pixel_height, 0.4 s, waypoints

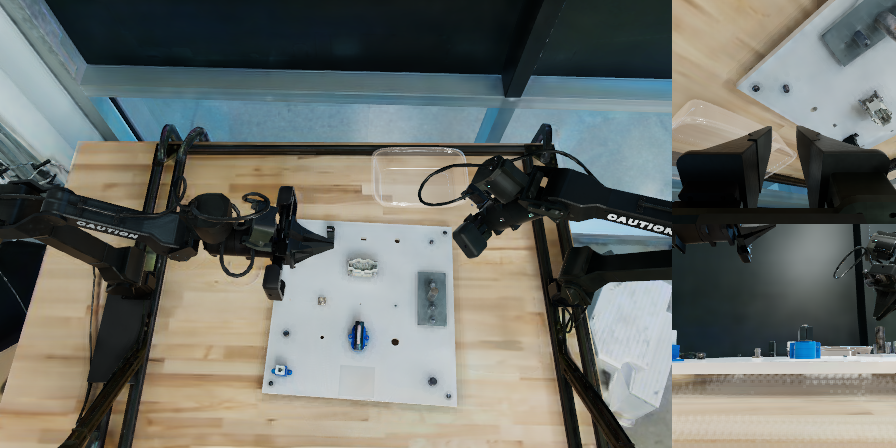R 240 898 415, -45 88 15, -67 -22 -71, 19. Camera 1033, -2 90 43, 100 2 0

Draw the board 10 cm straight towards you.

R457279135519448496499
